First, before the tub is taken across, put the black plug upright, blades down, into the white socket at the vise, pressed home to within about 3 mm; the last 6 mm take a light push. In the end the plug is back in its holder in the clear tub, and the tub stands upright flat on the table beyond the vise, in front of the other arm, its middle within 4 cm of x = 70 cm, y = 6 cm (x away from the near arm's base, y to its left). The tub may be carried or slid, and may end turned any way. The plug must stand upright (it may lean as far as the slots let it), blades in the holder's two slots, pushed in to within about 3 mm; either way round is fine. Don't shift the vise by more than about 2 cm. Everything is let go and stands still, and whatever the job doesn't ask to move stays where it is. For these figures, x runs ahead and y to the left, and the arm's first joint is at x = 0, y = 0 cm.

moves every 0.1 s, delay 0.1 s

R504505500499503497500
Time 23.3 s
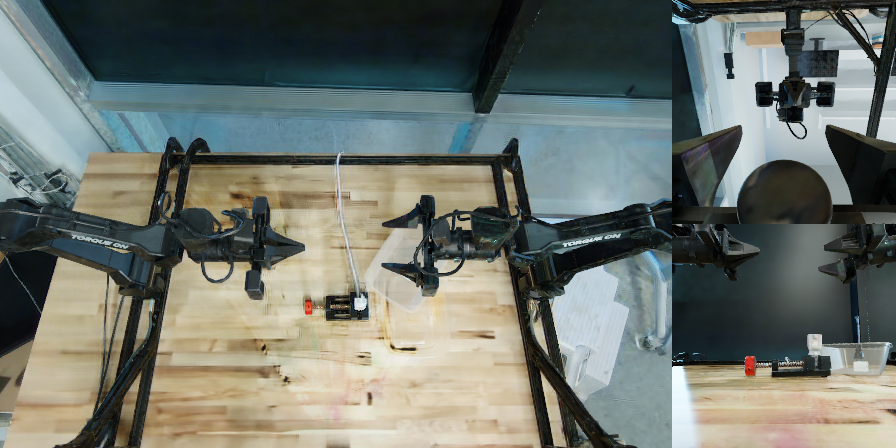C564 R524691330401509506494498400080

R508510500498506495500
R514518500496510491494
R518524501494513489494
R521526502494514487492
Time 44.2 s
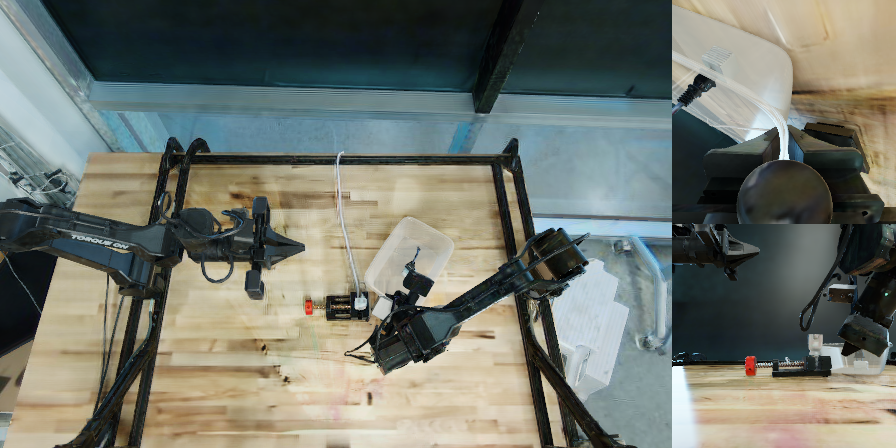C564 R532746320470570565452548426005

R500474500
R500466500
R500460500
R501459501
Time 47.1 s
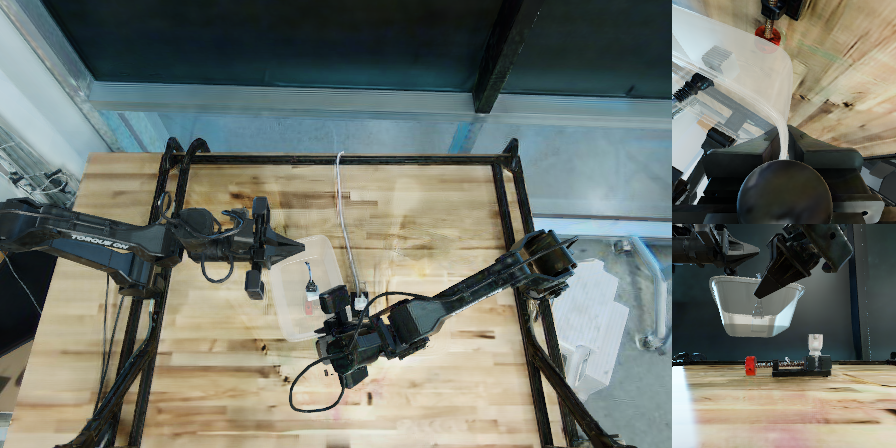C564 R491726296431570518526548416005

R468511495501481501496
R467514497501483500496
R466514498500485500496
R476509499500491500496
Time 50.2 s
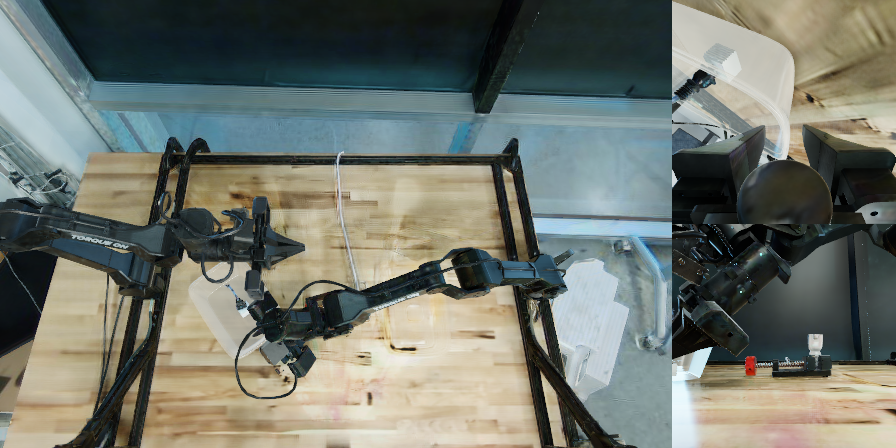C564 R460745295429570492555548431035

hold
R503489496
R506479491
R515473489
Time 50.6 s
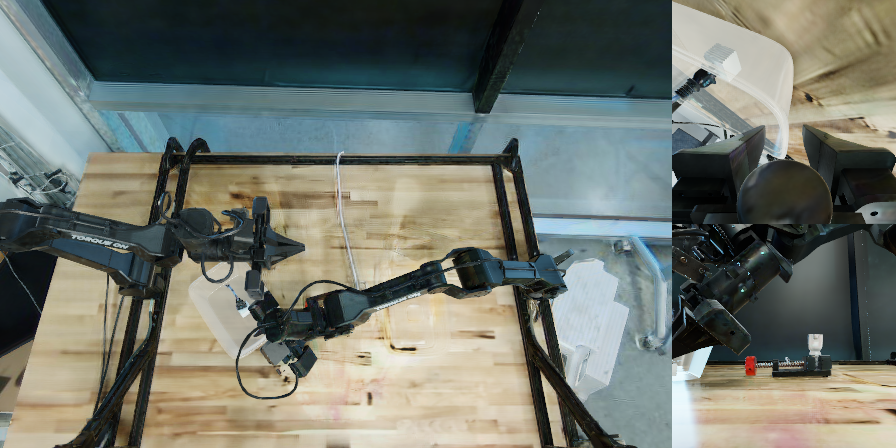C564 R461744294429570492555548432035

R521472491
R519483495
R512493498
R507498500
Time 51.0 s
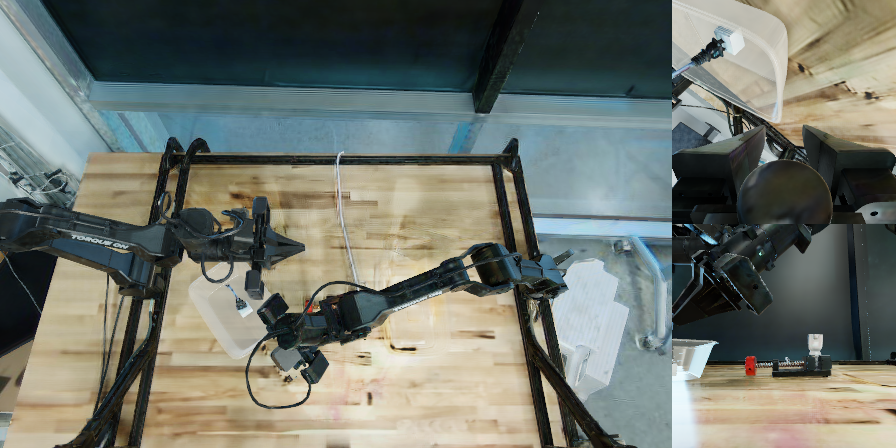C564 R467734291428569492555548432035

R506498499
R505497500
R506498499
R506498500
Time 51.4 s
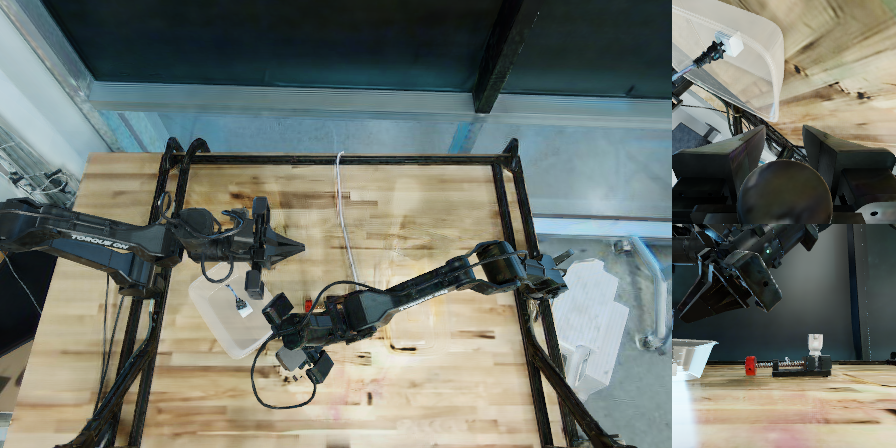C564 R470733291429570492555548432035

R504499500
hold
hold
hold
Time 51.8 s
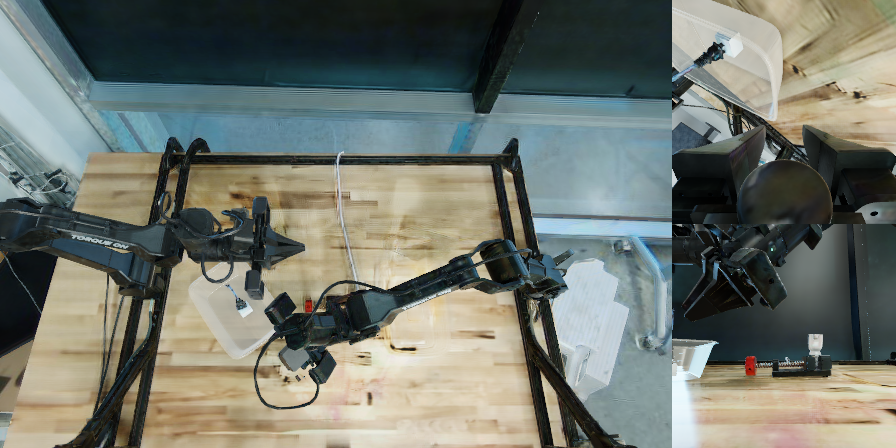C564 R471733290429570492555548432035

hold
hold
hold
hold
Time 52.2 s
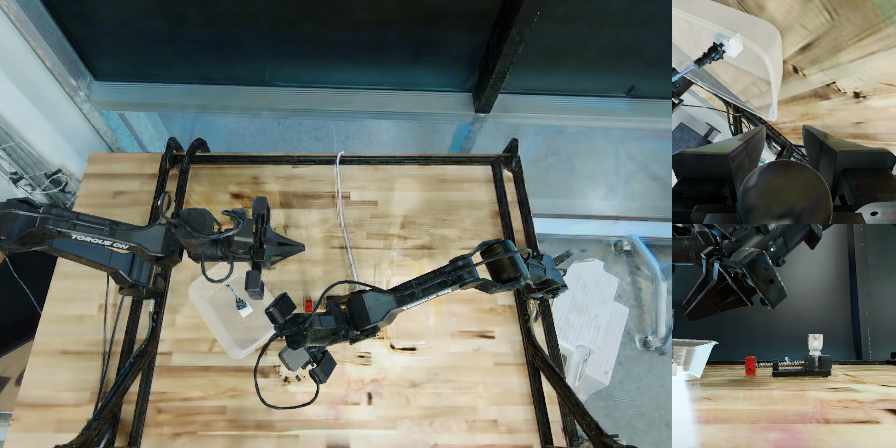C564 R471733291429570492555548432035

hold
hold
hold
hold
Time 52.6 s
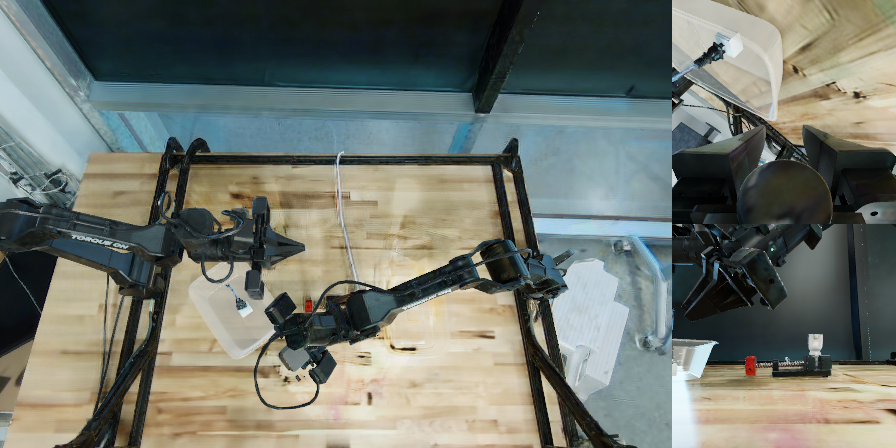C564 R471733291429570492555548432035

hold
hold
hold
hold
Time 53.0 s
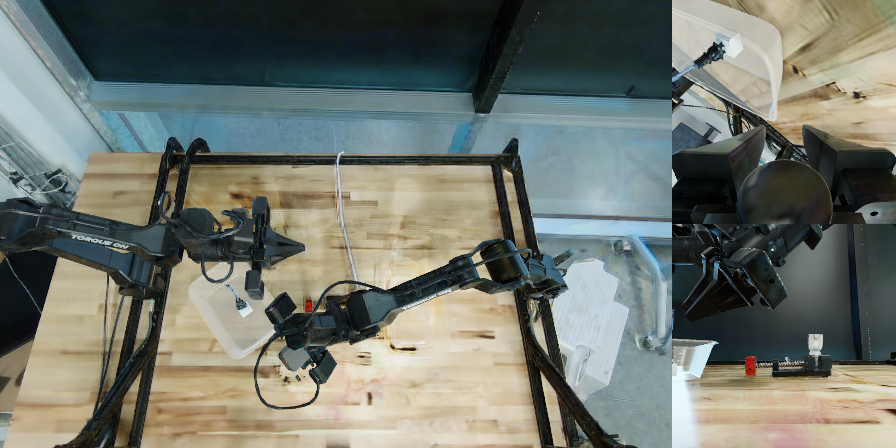C564 R471733291429570492555548432035

done
